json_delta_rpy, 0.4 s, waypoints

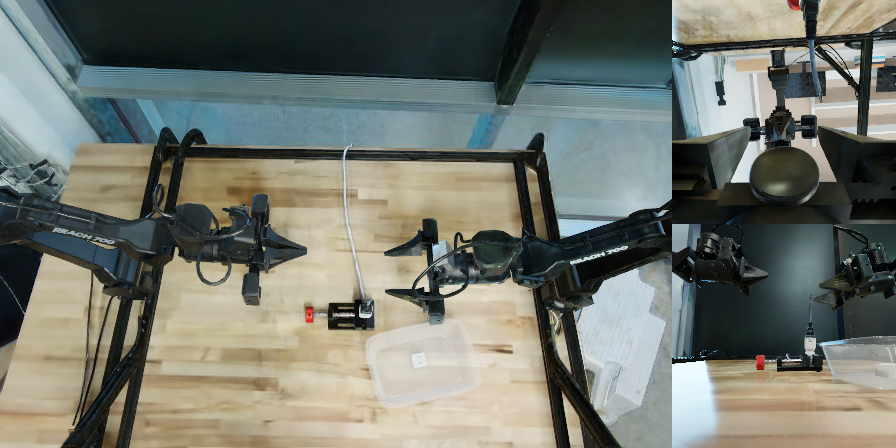R 378 17 208, 98 2 -17, 0 100 6, 71. Camera 468 308 1036, 2 -42 -91, -100 -3 0

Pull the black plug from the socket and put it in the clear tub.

{"arm": {"position": {"x": -2.1, "y": 37.5, "z": -105.5}, "rotation": {"roll": -3.4, "pitch": 6.0, "yaw": 0.6}, "grip": 0.73}}
